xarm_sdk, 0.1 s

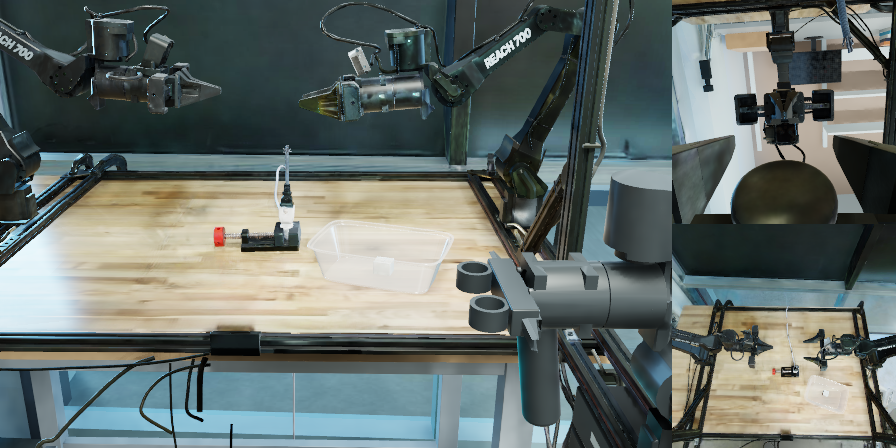R 382 7 248, 100 0 -9, 1 100 6, 77. Camera 309 1209 463, 2 -94 -34, -100 -2 0
arm.set_servo_cartesian([381.7, 7.2, 247.9, 144.9, 83.7, 144.7])
arm.set_gripper_position(817)

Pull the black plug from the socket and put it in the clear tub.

arm.set_servo_cartesian([378.0, 18.8, 213.6, 167.6, 80.7, 167.8])
arm.set_gripper_position(746)
